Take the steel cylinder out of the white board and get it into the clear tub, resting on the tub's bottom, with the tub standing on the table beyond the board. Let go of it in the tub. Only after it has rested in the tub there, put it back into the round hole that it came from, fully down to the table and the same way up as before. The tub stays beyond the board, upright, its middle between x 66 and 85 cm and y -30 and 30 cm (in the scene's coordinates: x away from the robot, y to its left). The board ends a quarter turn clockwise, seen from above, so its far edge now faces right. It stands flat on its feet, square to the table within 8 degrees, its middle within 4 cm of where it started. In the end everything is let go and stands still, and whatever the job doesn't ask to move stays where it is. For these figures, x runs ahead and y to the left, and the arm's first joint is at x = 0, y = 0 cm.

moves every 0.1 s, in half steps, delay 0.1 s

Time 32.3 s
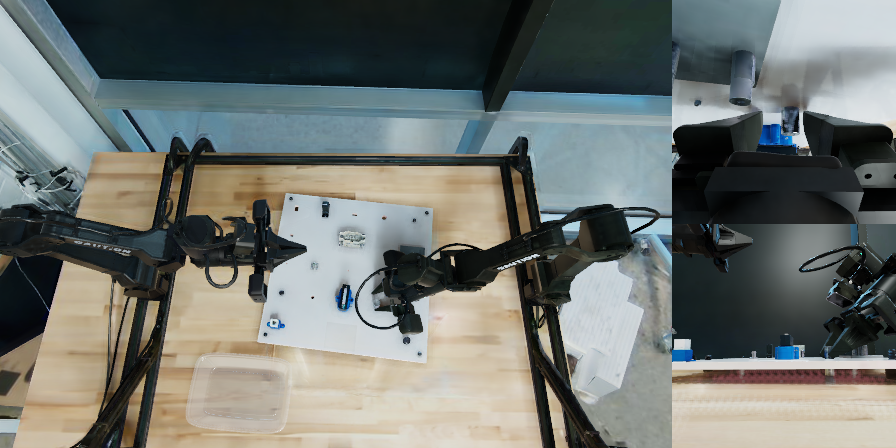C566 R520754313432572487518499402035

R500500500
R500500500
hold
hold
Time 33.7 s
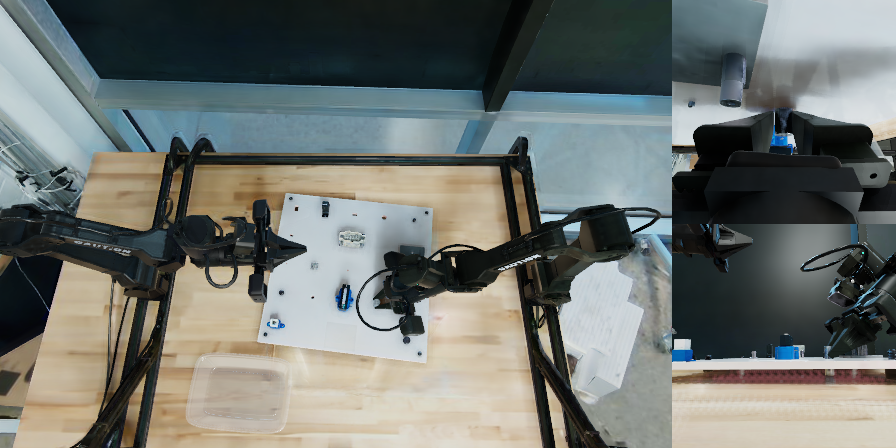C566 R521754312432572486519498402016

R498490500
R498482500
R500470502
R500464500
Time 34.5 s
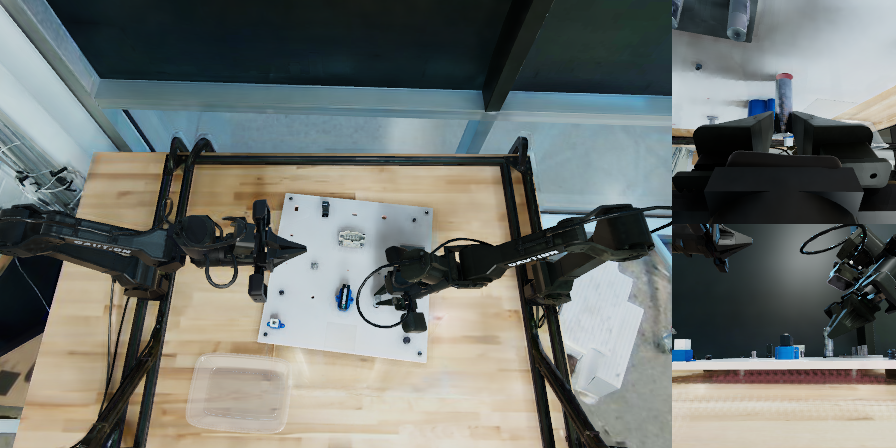C566 R521745312432572486518499402016

R498470500
R498488500
hold
hold
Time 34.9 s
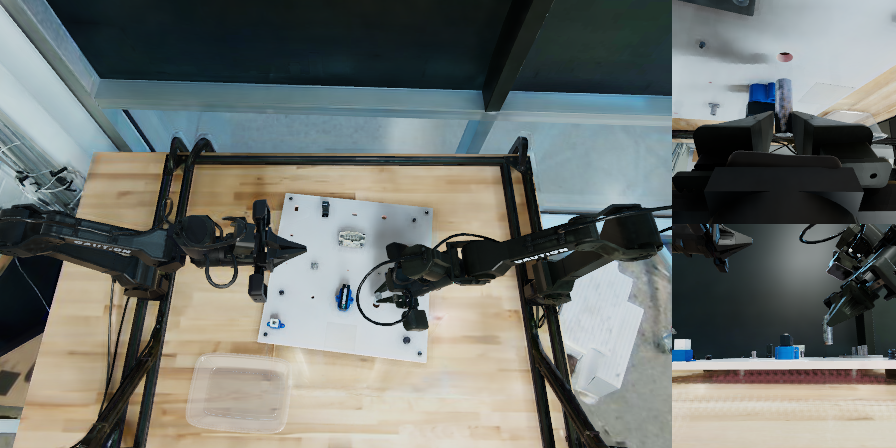C566 R521740312432572486518499402016

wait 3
R489482489
R478464478
R464464462500498500490
R455478453
R449482449500496500490
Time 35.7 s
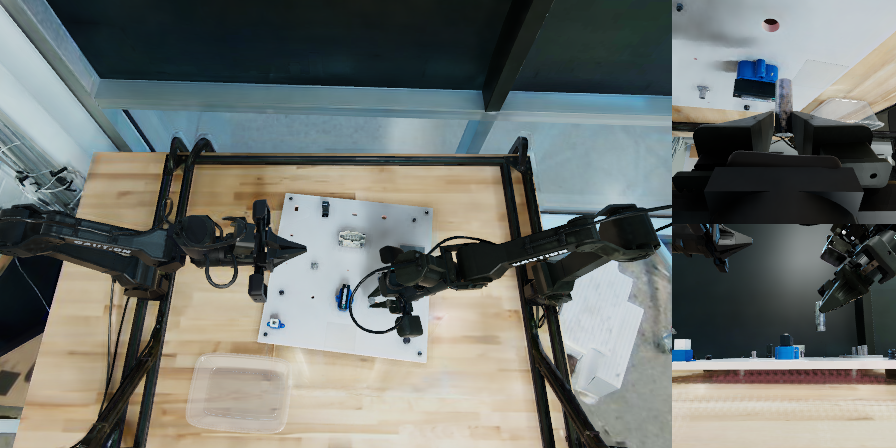C566 R515735307432572486519499402016

R469490469
R467494468
R458498458500498500490
R447494446500496500490
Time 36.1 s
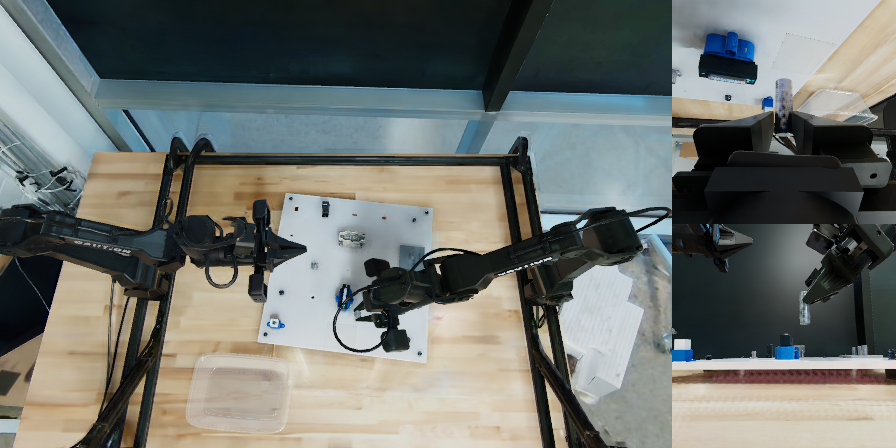C566 R508733299433572485521499402016

R467496466
R463498470
R452500463
R443496452
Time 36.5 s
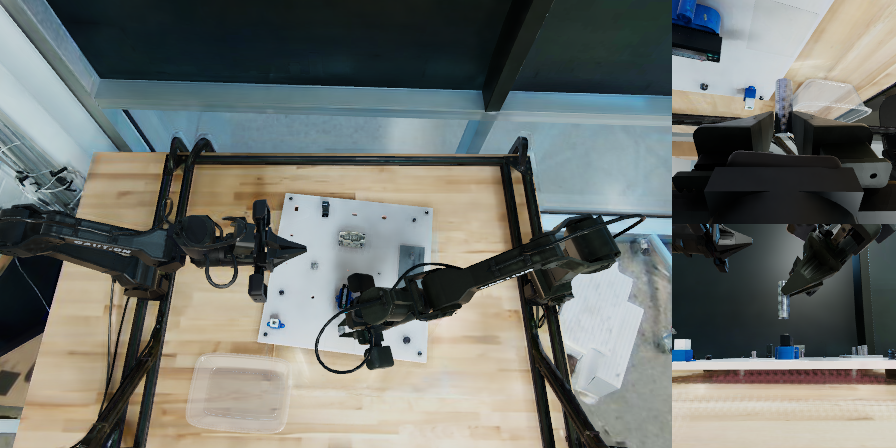C566 R499733291433572484522499402016

R465498470
R463498470
R449500467
R440498458500502500490
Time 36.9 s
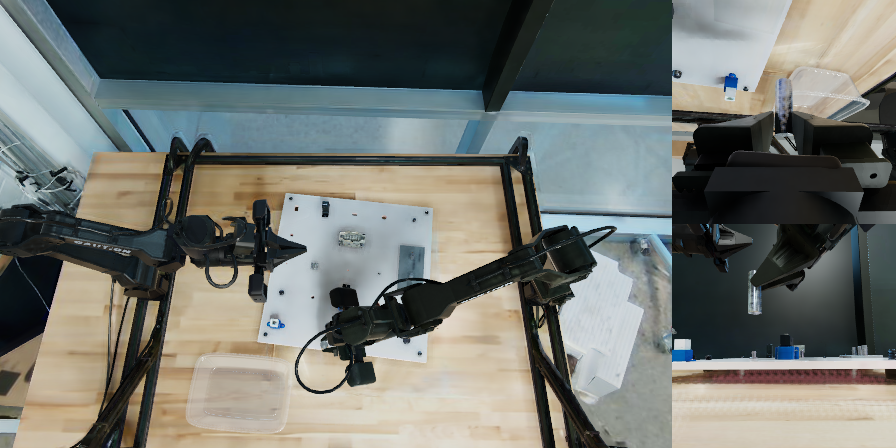C566 R490733284433573484522499402016

R463498472
R462500474500504500490
R449500469
R436500459500506500490
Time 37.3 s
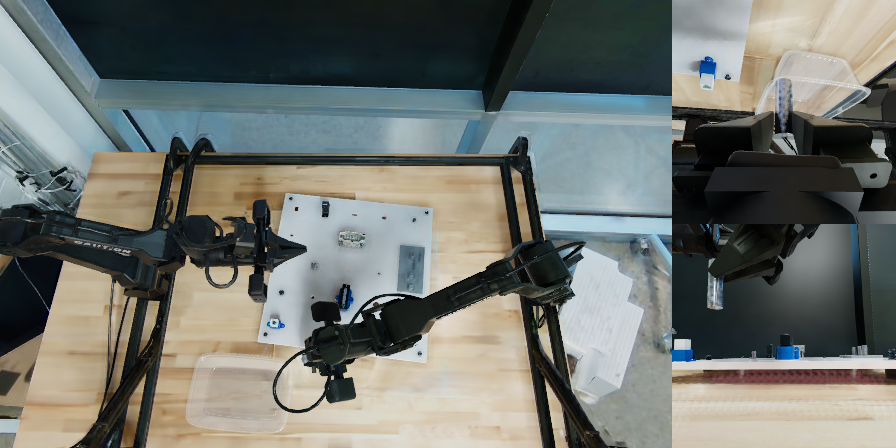C566 R481733277433573485520499402016

R458500474
R460504478
R449510471500502500490
R439510466500504500490
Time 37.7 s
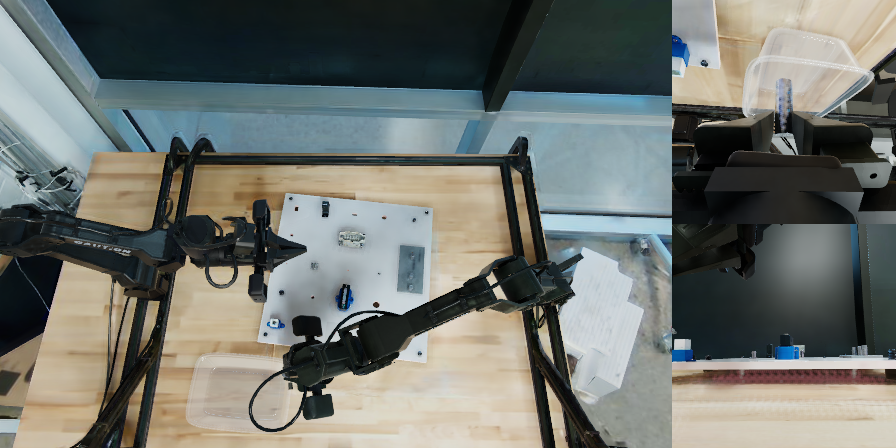C566 R471734271433573487518499402016

R446530476
R455540487
R464544496
R476530496
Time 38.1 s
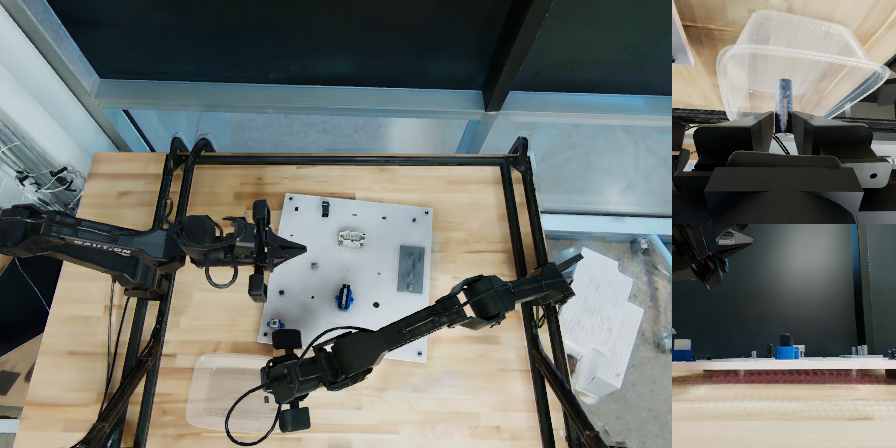C566 R461741267433573489516499401016

R482522496
R486522497
R488520497
R488518499
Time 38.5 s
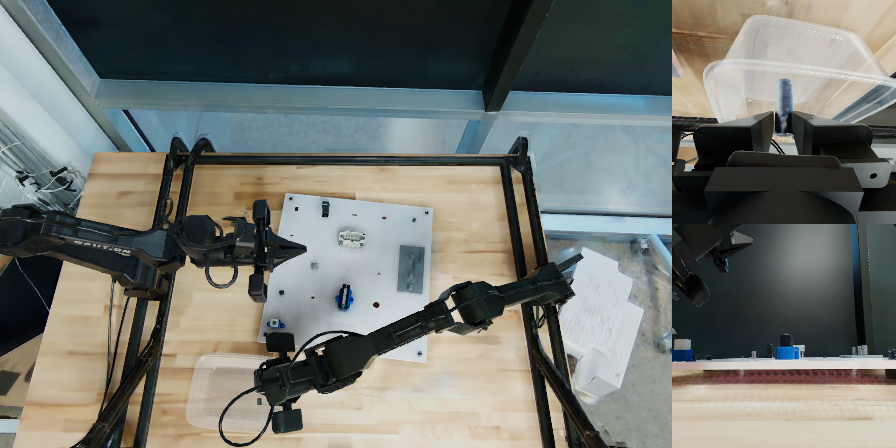C566 R457746266433573489516499401016

R490514499
R492510499
R494510499
R492510499
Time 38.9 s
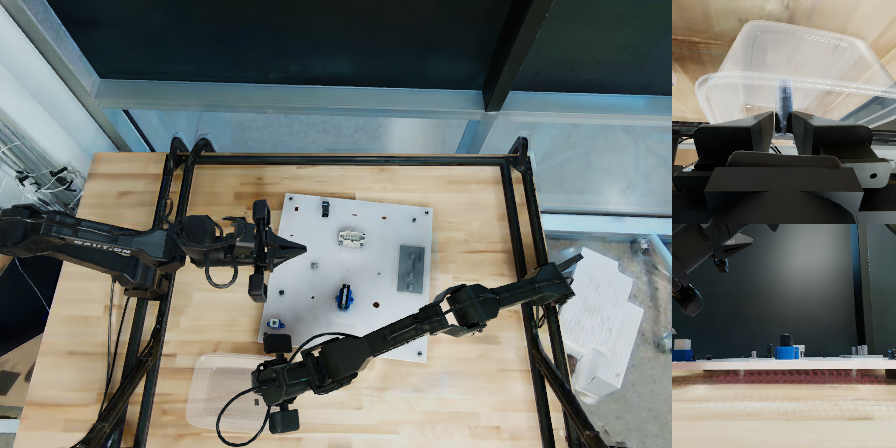C566 R456749266433573489516499401016

R492510497
R496506500500500502490
hold
hold
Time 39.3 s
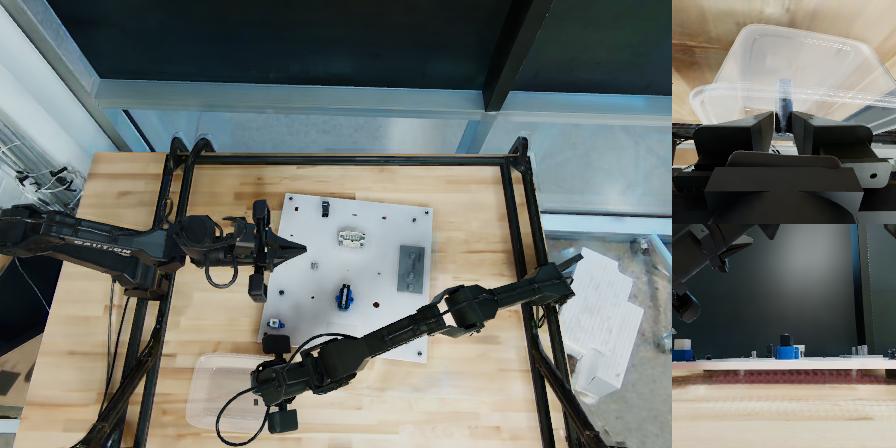C566 R455751266432572488516499401016

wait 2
R500502500
R500504500
R502508498
R500510500500502498490
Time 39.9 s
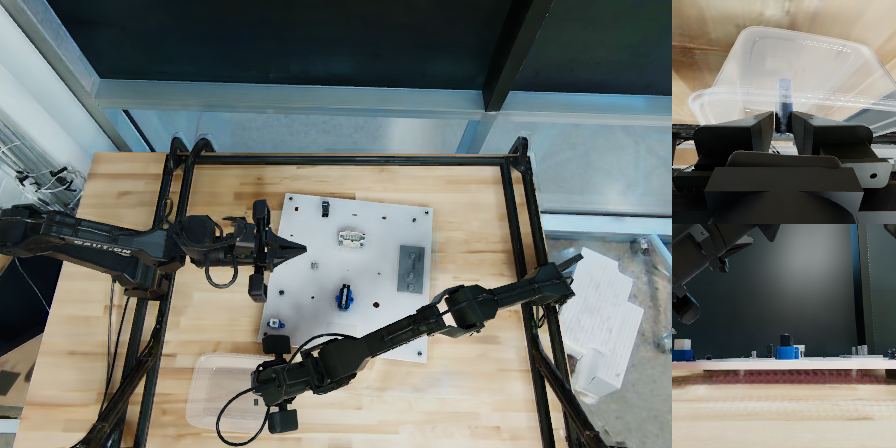C566 R455751266432572488516499401016

R500510500
R498508498
R500514500
R500514500
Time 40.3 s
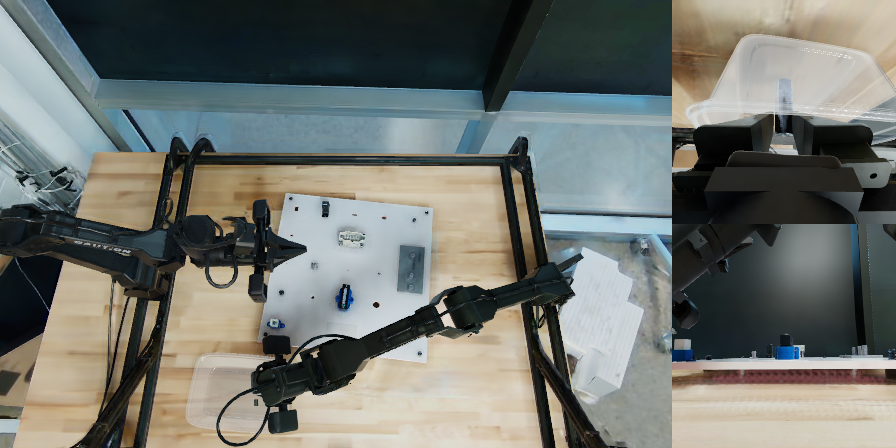C566 R455753266432573489516499401016

R500514500502500498490
R500500500500500500490
R500500500
R502506500
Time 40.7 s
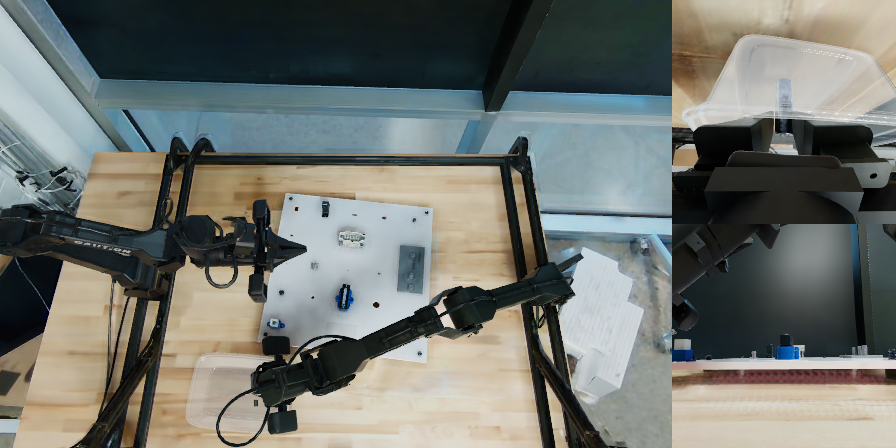C566 R454753266431572489515499401016

R502504500
R502504500
R502506500
R502504500502500498518
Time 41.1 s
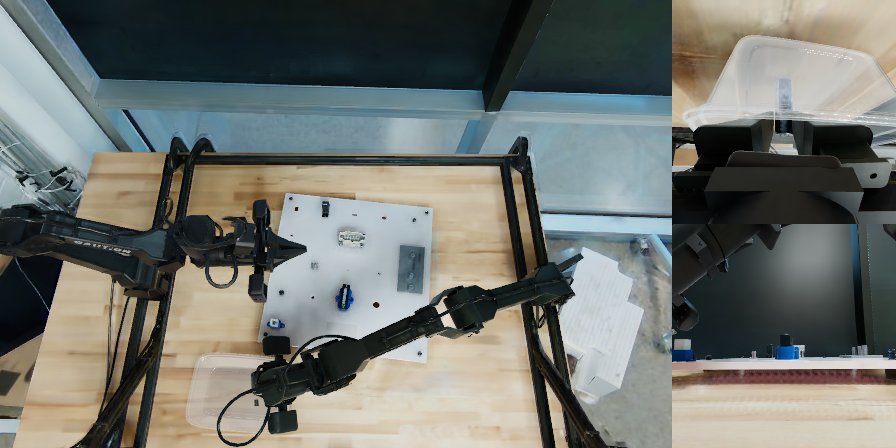C566 R454753266431572489515499401016

R502500500502500498518
R500500498500500498515
hold
hold
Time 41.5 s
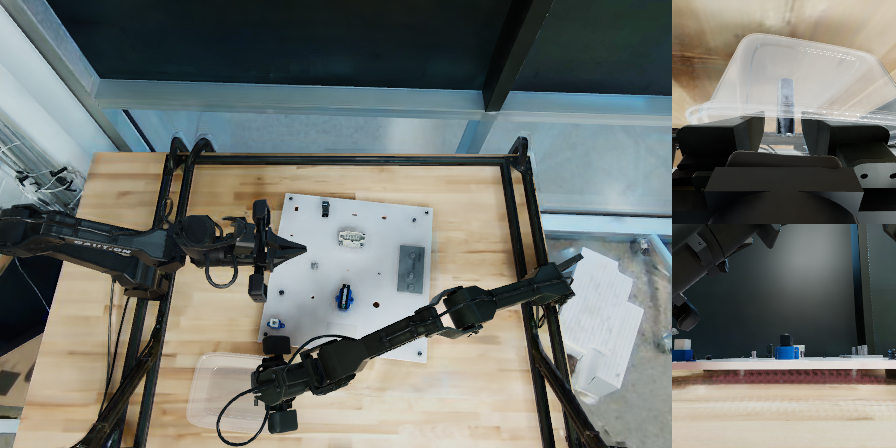C566 R454753266432573489515499401032

hold
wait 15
R500498502500500500493
R500498502500500500492
R500500498500500500495
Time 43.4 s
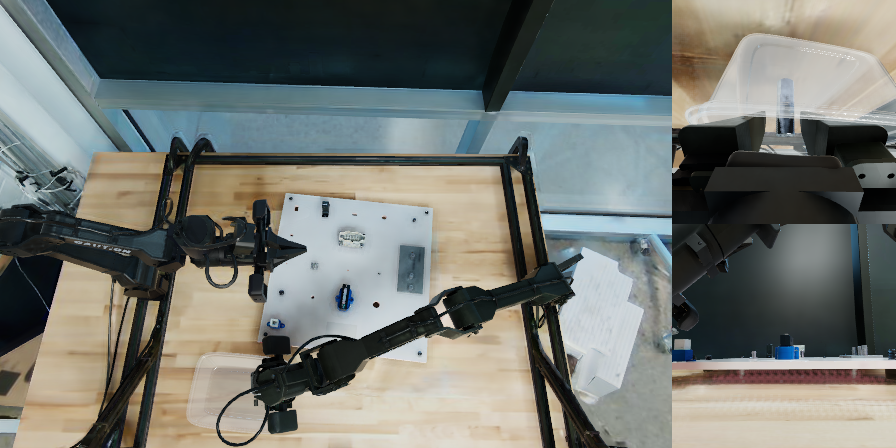C566 R454753266432573489515499401028

hold
hold
hold
R500500500500500500475
R500500500500500500475
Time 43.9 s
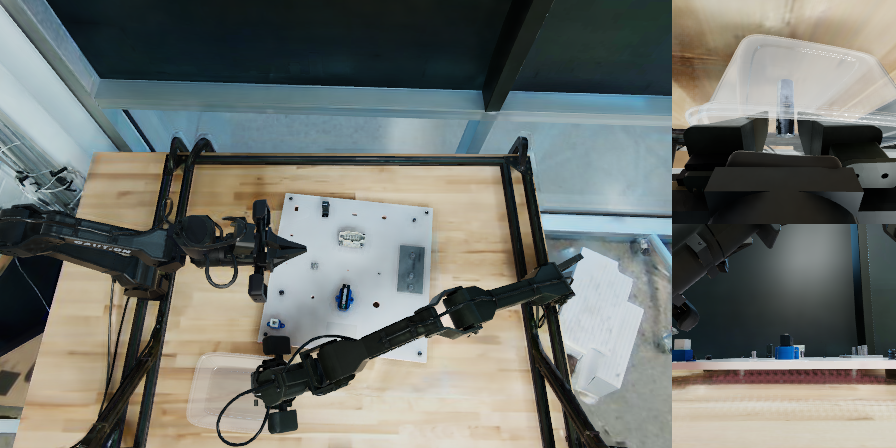C566 R454753266432573489515499401020

R500500500500500500485
R500500500500500500485
R500500500500500500485
R504482500
R508462501
R518444502
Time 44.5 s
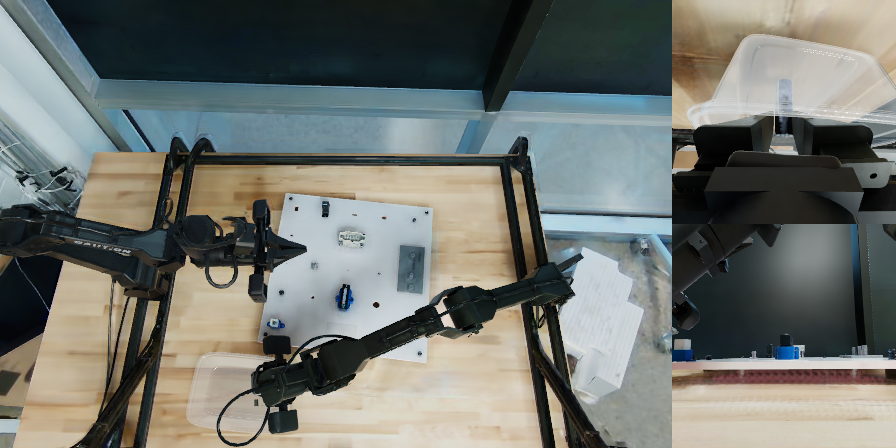C566 R455752266433573489515499401016

R524434502
R530434503
R532432503
R520460504
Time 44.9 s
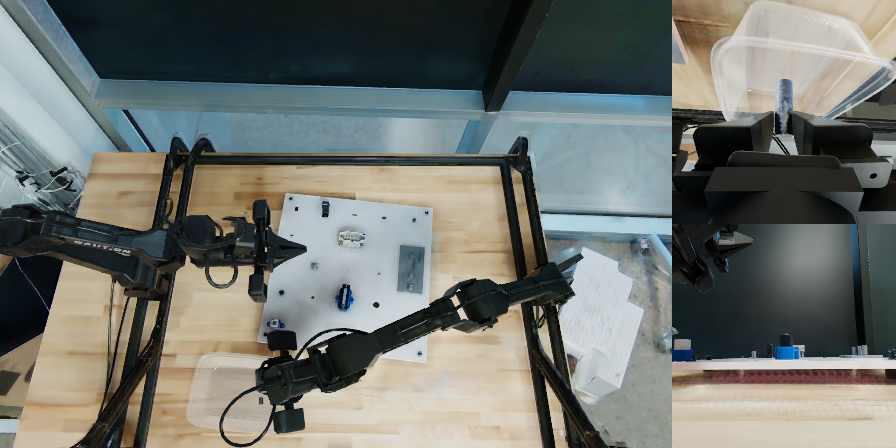C566 R460739266432573489516499401016

R508486501
hold
hold
hold
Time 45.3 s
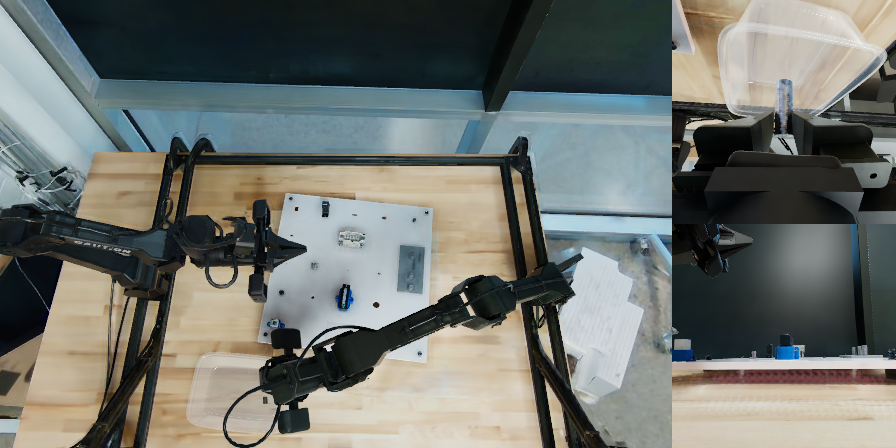C566 R462736266432573489516499401016

hold
R519500510
R538500522500496500490
R553500534
R561498536500496500490
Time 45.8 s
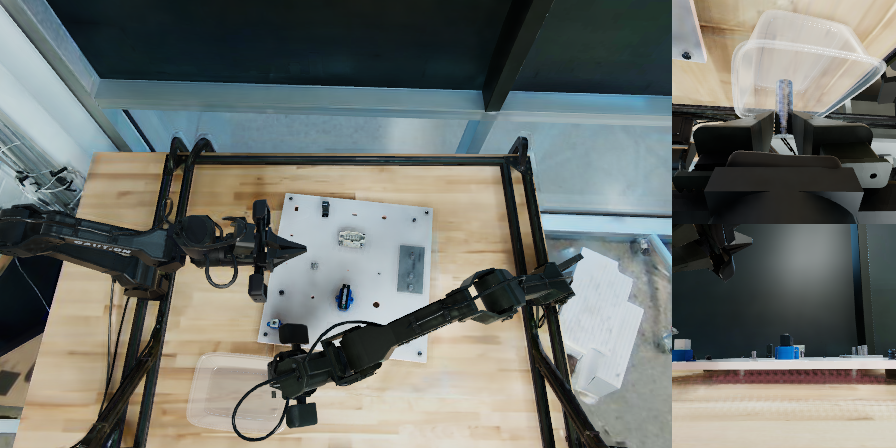C566 R466736270432573488516499401016

R565498537502494500490
R565498537500494498490
R564498539
R562498539498496500490
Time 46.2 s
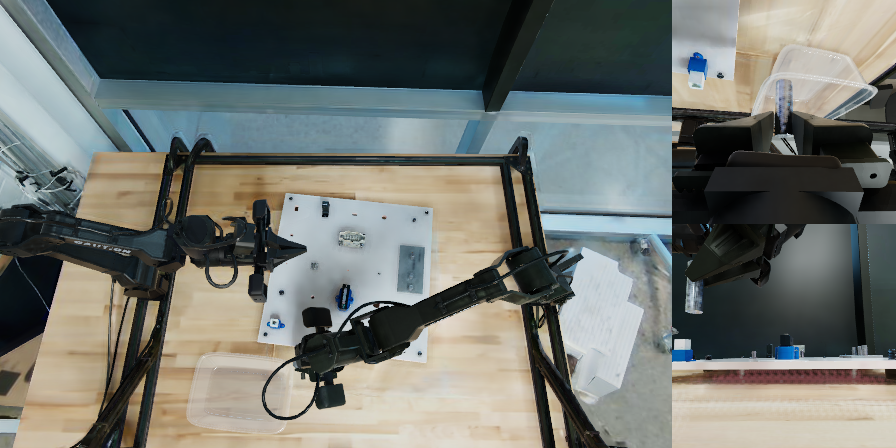C566 R481735278433573486519499402016

R562498539
R562498541496496500490
R560500542494498499490
R558502546492498497490
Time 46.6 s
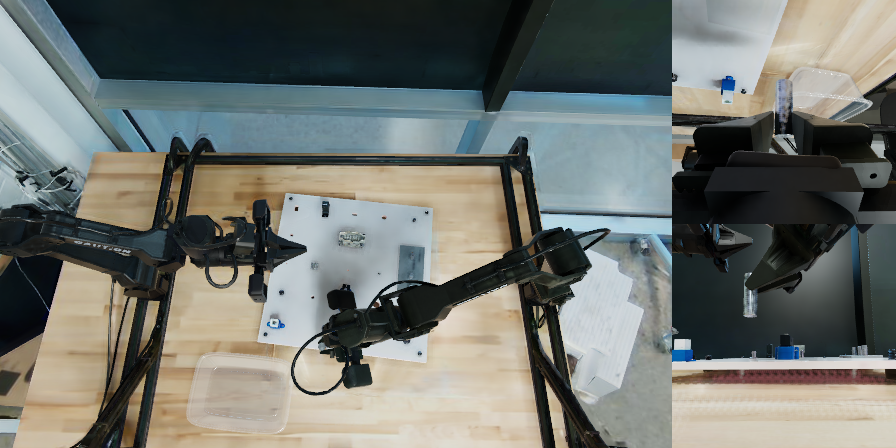C566 R492734286434573483521497402016

R558502546492500497490
R558498546490500499490
R555502548486502499490
R551502549484502498490
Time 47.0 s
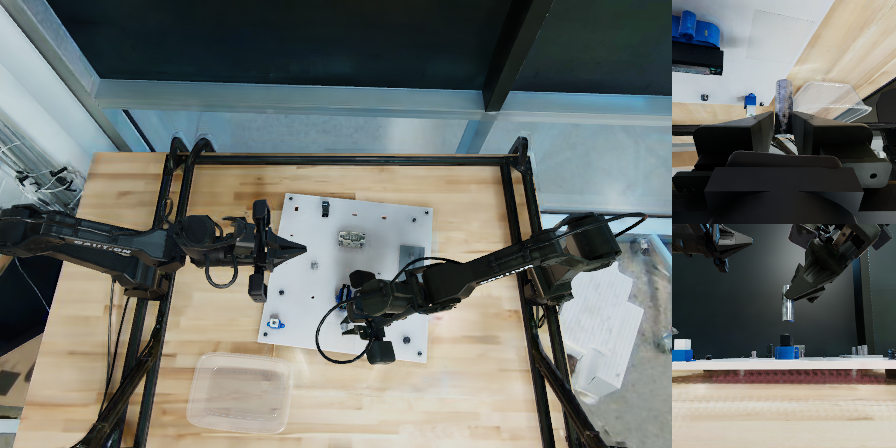C566 R503734295435573479521490403016

R551504551484502498490
R551508553486504499490
R547512549486504497490
R542510542488502499490
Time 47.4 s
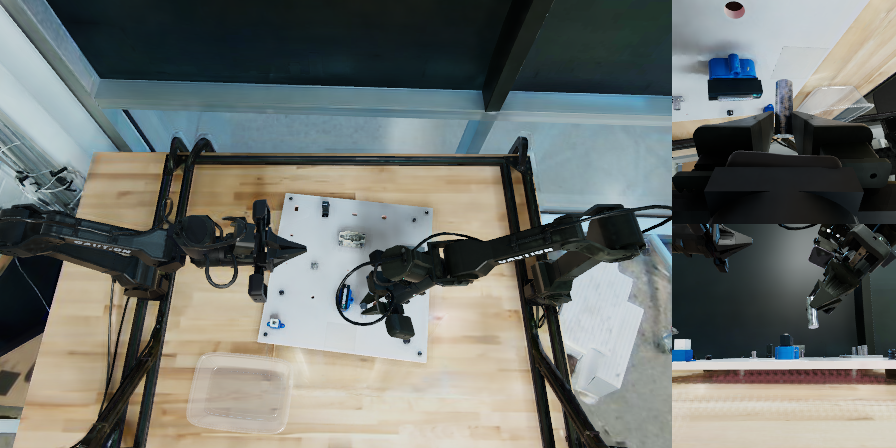C566 R513735305435571473518479404016

R527506527492500499490
R516514518
R511522513
R509526511498500500490
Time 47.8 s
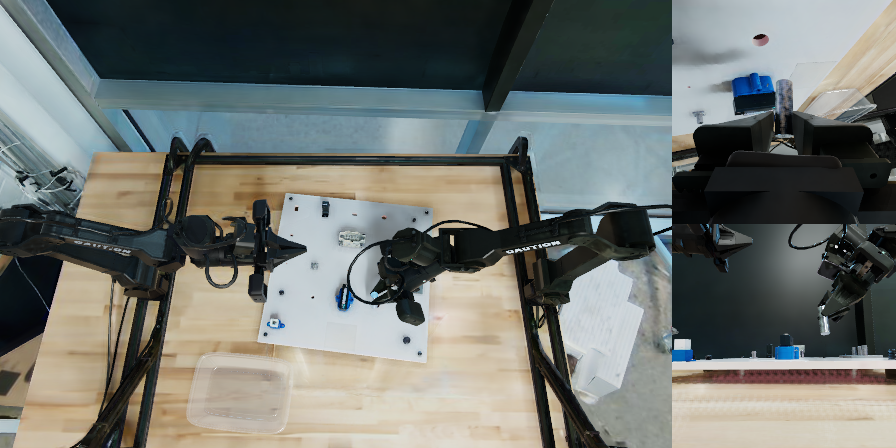C566 R518737311435570470517474405016

R507520509
R505516509
R504512504
R504510504
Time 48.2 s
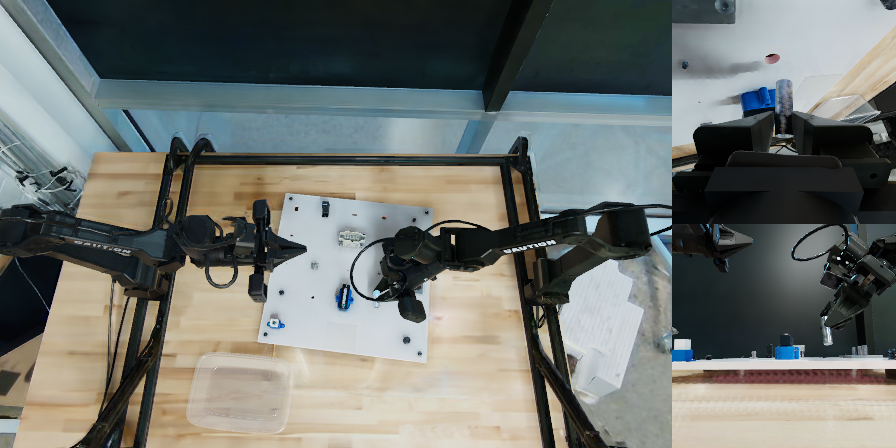C566 R520741313435570469517474405016

R504510504
R504512504
R504512504
R502506502
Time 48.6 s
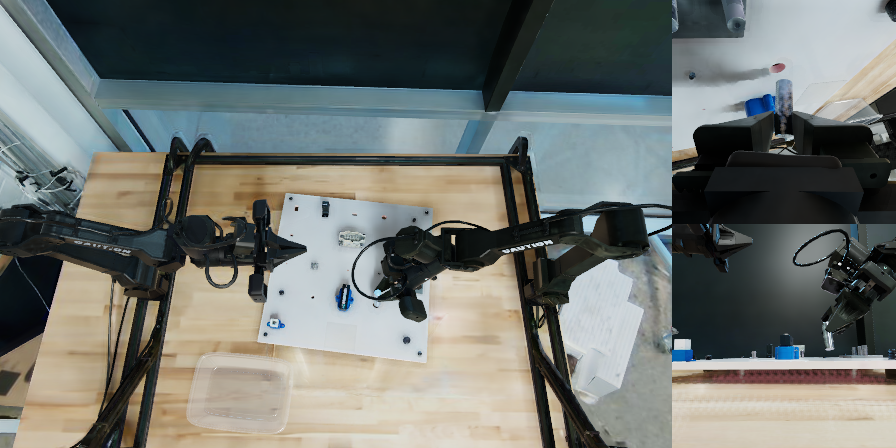C566 R521743314435570469517474405016

hold
hold
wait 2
R500504498
R502508498
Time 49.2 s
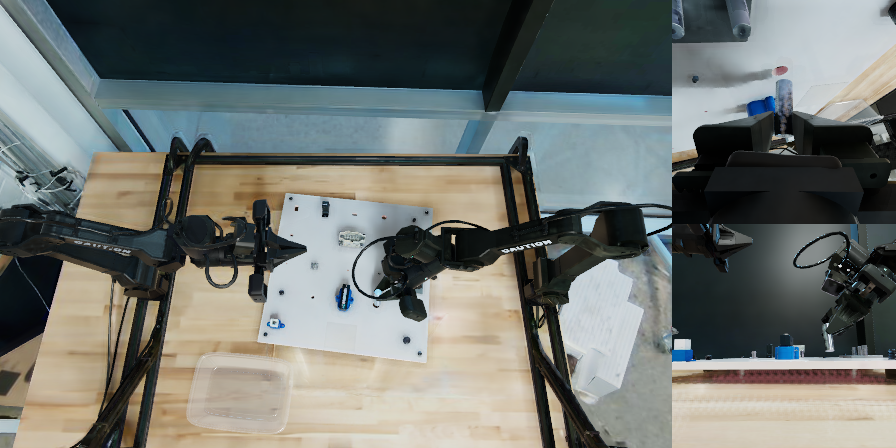C566 R521744314435570469517474405016

R502512496
R502510498
R500510500
R500510500
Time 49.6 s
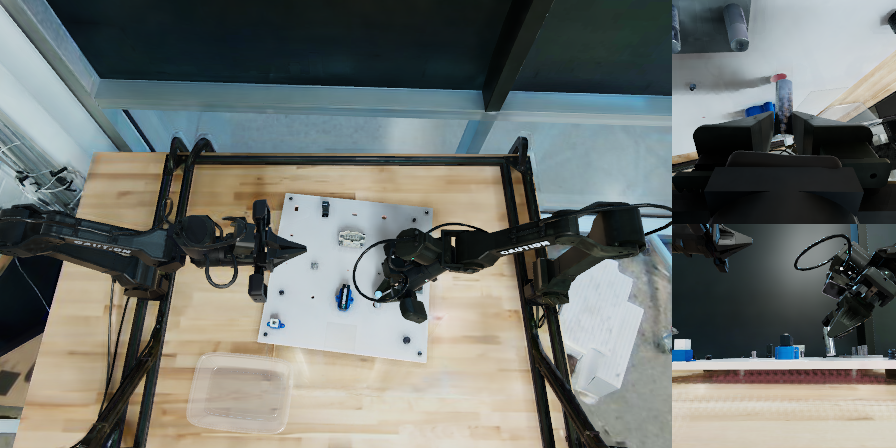C566 R521745313435570469518474405016

R502508500
R500506500
R500510502
R500510502
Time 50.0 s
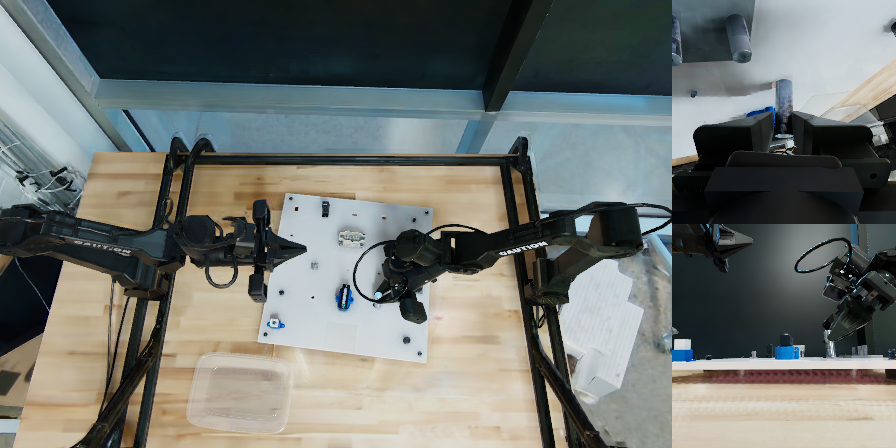C566 R521747313435569469518474405016

R500512500
R502514500
R500500500500500500490
R500500500
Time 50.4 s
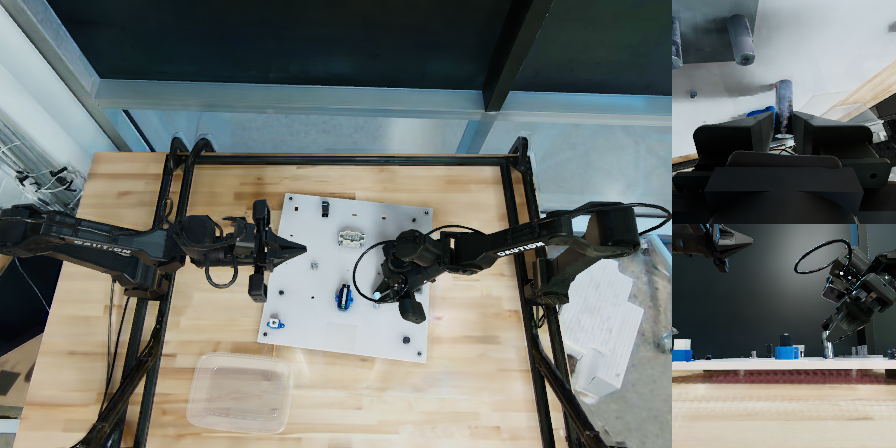C566 R520747313434568468518474405016

hold
hold
R501506506
R501508510
R499508512
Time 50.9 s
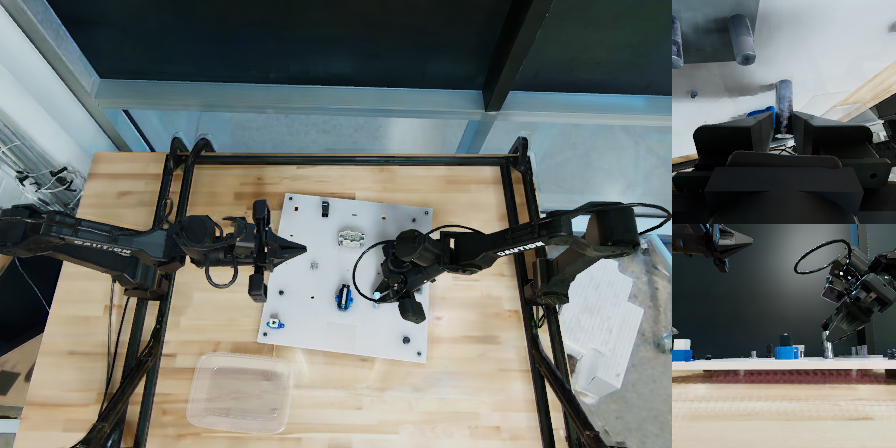C566 R520748314434568468518474405016

R499506514
R499502508510500501490
R502504502520502502490
R502504498526502503490
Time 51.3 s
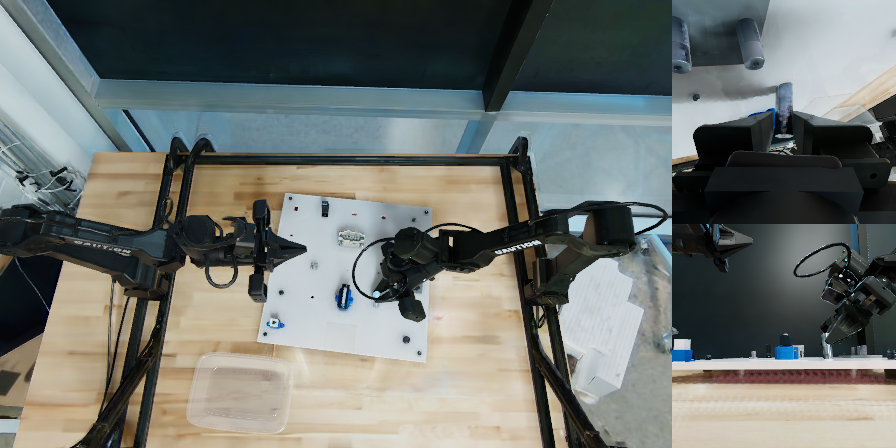C566 R520748314434569469520476405016

R502504498528502503490
R502506496526502503490
R501506494522502502490
R500506496516502502490
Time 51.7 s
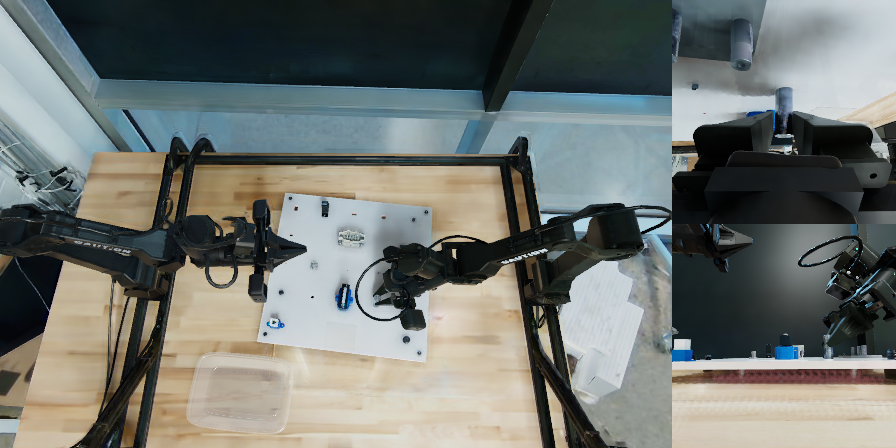C566 R521749312432572483520496402016

R500506496508502501490
R498508496
R498506498
hold
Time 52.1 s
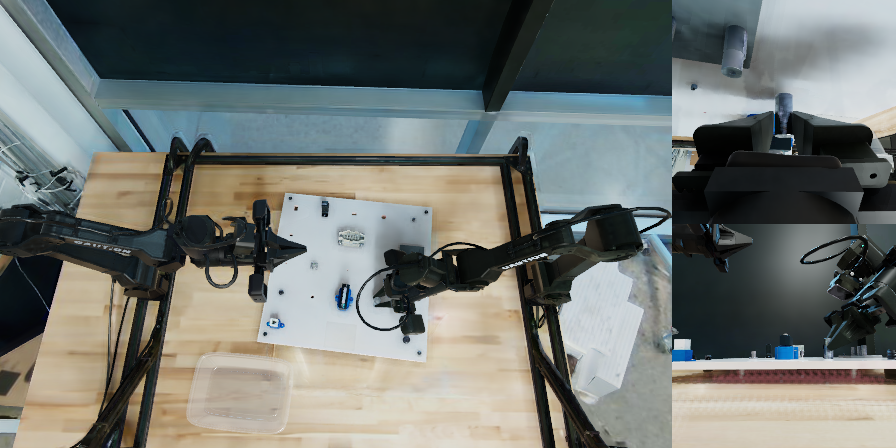C566 R521751312432572487519500402016

hold
hold
R500504500
R500506500
R502510500
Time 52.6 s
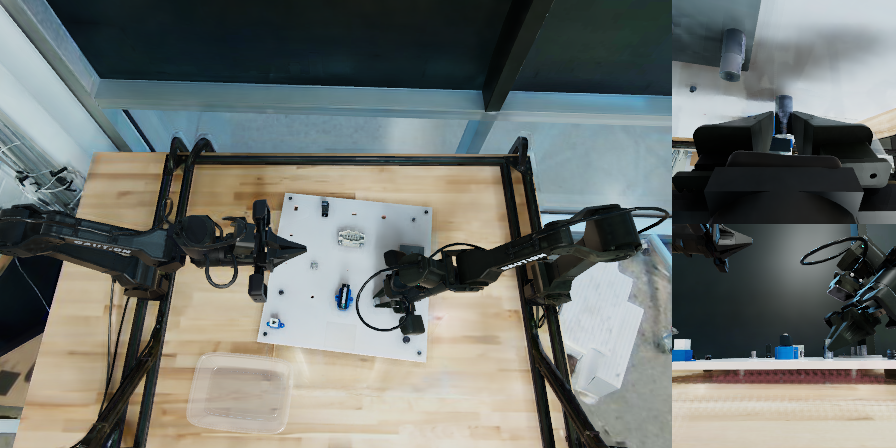C566 R521751312432572487519500402016

R500512500
R500512500
R500512500
R502514500
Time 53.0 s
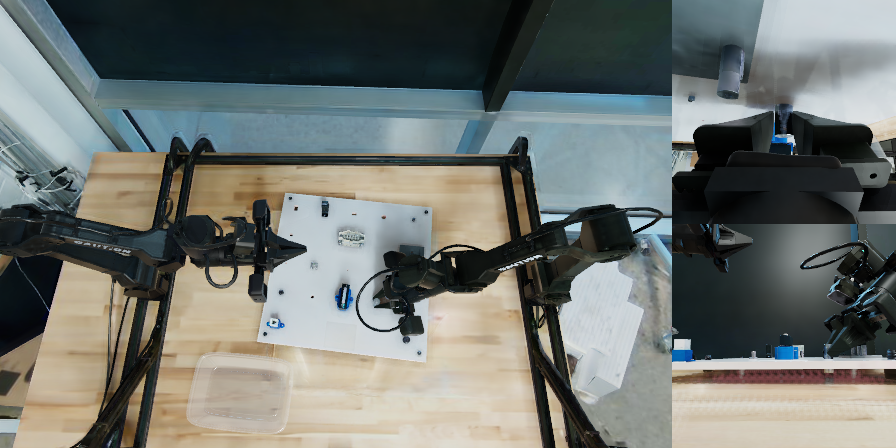C566 R521753312432572487519500402016

R502512500
R500510500
R500500500
R500500500
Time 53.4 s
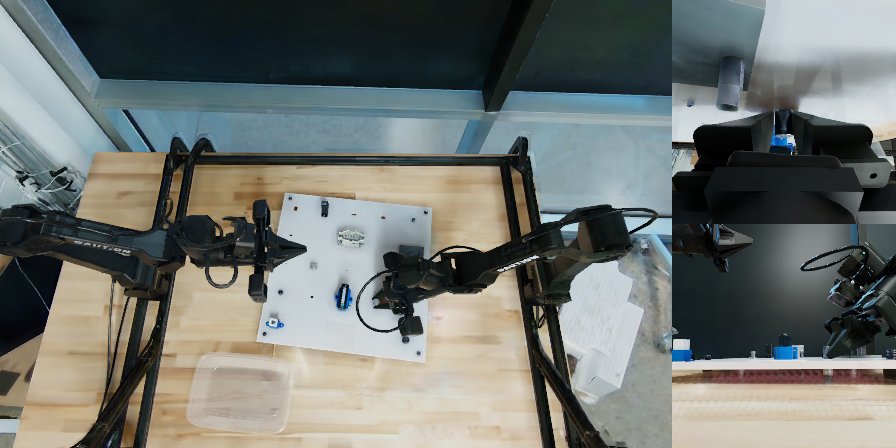C566 R520754312431571487519500402016

hold
R502504500
hold
R502504500500500500525
R500502500500500500525
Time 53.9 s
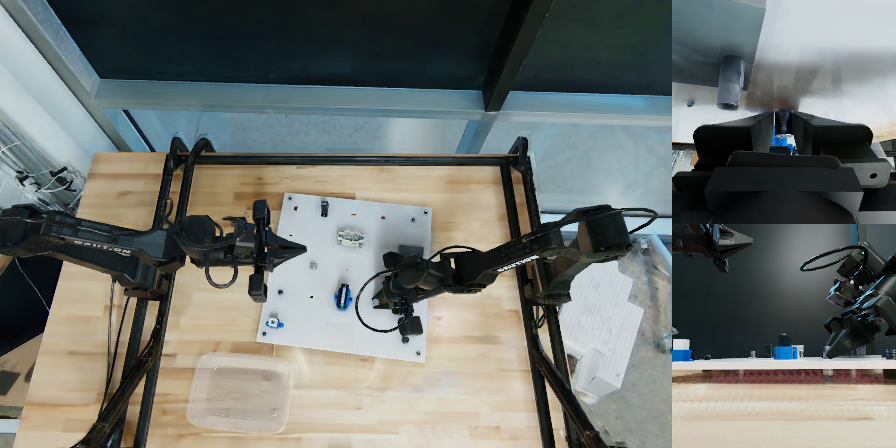C566 R520754312431571487519500402017

R502502500500500500521
hold
R502504498
hold
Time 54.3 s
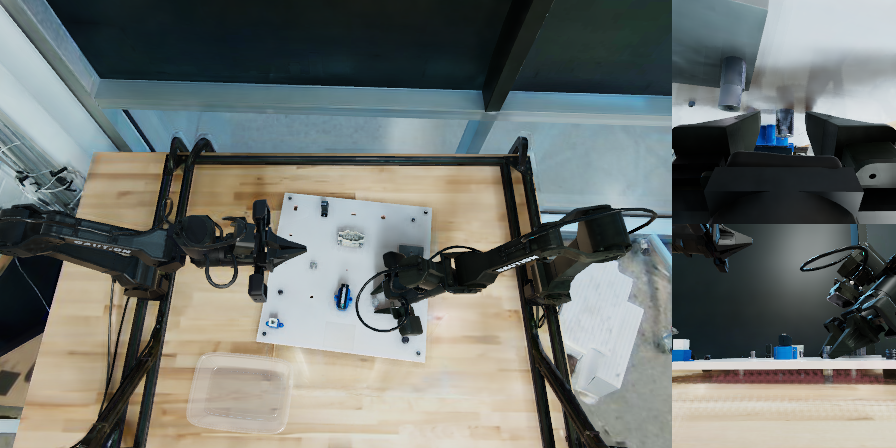C566 R520754312431571487518500402039

hold
R502478498
R502456498
R496438516502488496506
R495436534505476492506
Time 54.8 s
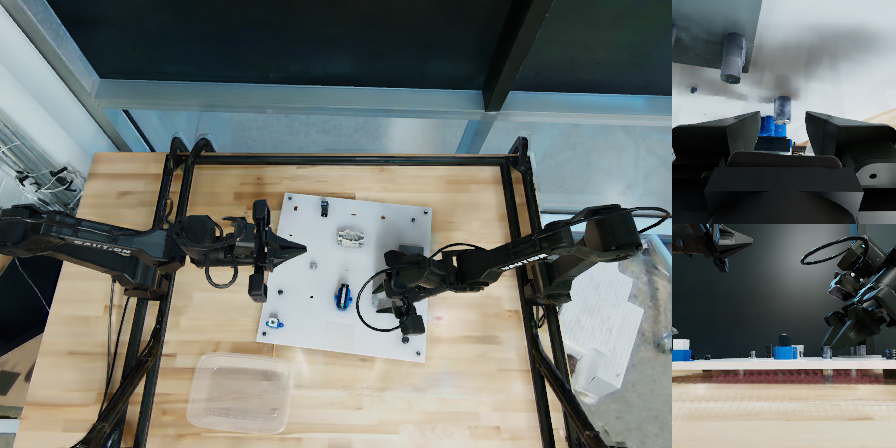C566 R520749312432572486519500402040

R493458546507466489509
R496482544509462487507
R495494546509462487510
R495496546509462487507
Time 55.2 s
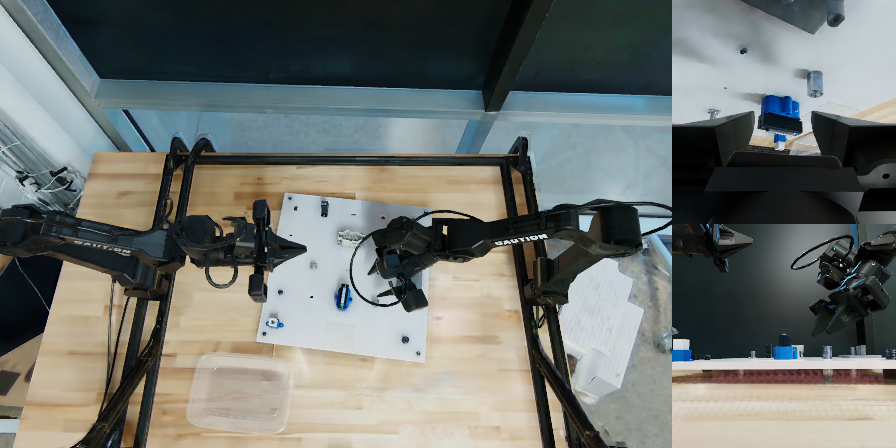C566 R520743321443579476541502409051

R495496546507464487510
R495496546509464487507
R497498548509464487510
R495496548507462487507
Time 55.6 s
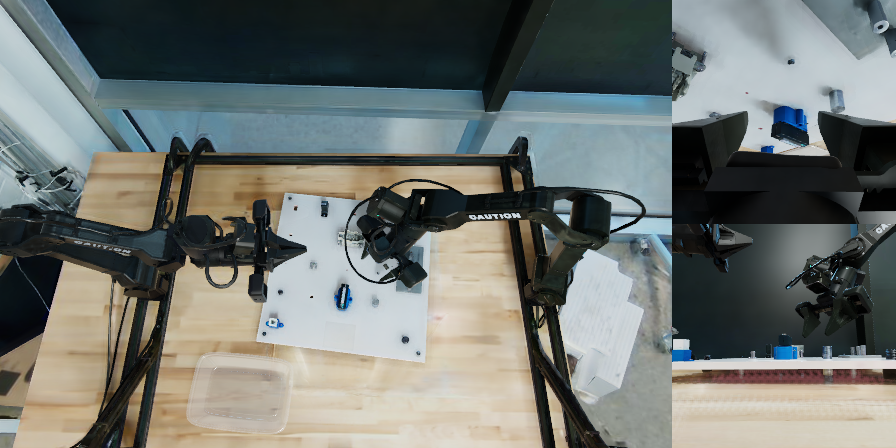C566 R519742331458585468563501422063

R493496546509462489509
R492498543509462489506
R488500541511462491507
R486500543511462493505
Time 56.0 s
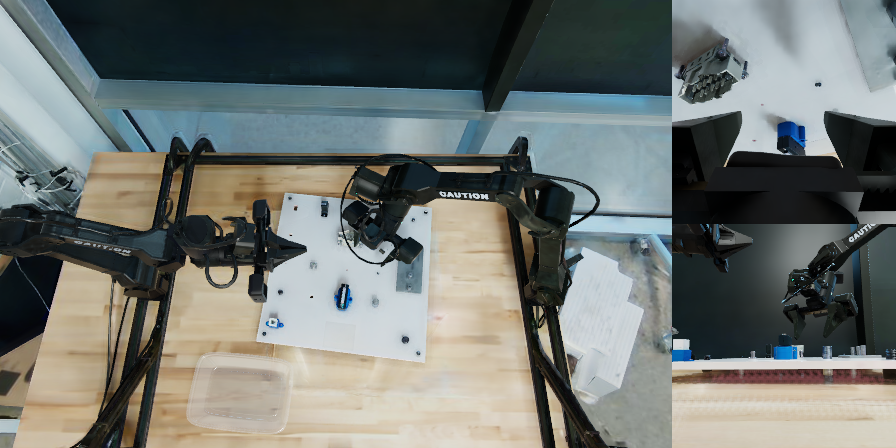C566 R517743340475590464581499441073

R480504538510462497505
R476506534510462497500
R473506527510464501500
R478504522510470501500
